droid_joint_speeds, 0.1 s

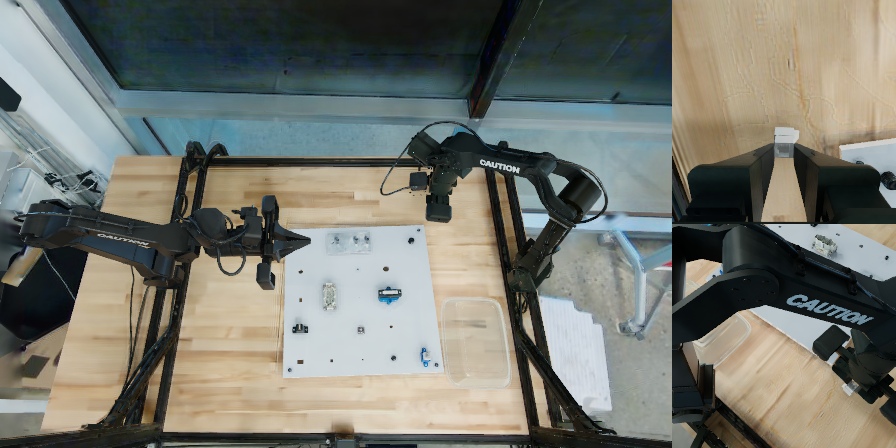R joints -44 100 66 -56 0 -37, 216 -211 65, 0 -1 -100, 11 99 -1, 16. Camera 475 294 1025, 1 -41 -91, -100 -1 0

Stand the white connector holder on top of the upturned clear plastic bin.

[0.00, 0.02, -0.05, 0.11, 0.00, 0.00, 1.00]
